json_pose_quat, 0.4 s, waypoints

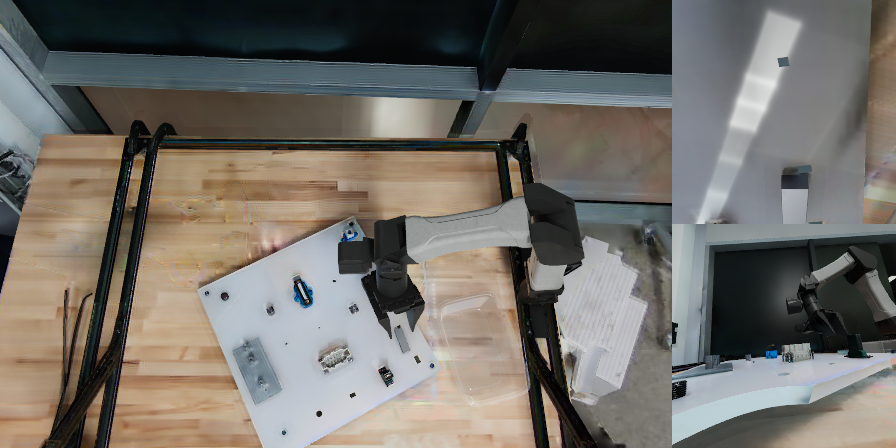R 306 100 95, -11 38 -92, -95 -31 -1, 43. Camera 452 269 1052, -2 -38 -93, -100 0 2
{"arm": {"position": [0.306, 0.100, 0.095], "rotation": [0.124, -0.794, 0.573, 0.161], "gripper": 0.043}}

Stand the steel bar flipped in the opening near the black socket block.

{"arm": {"position": [0.298, 0.100, 0.051], "rotation": [0.144, -0.787, 0.560, 0.217], "gripper": 0.042}}
